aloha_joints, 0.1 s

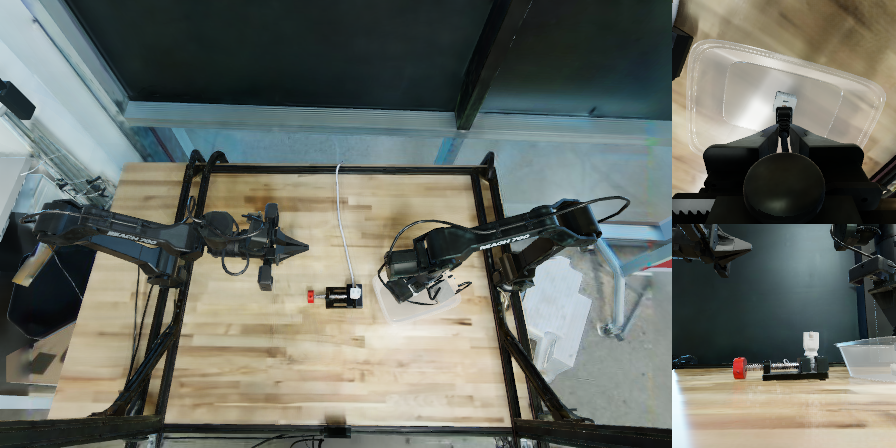R joints 7 89 63 -64 1 -115, 260 27 101, 0 -2 -100, -84 -54 1, 10. Camera 468 315 1034, 0 -43 -90, -100 -1 0
[0.128, 1.558, 1.094, -1.113, 0.025, -2.015, 0.13]

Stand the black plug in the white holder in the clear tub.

[0.120, 1.550, 1.064, -1.084, 0.017, -1.941, 0.00]
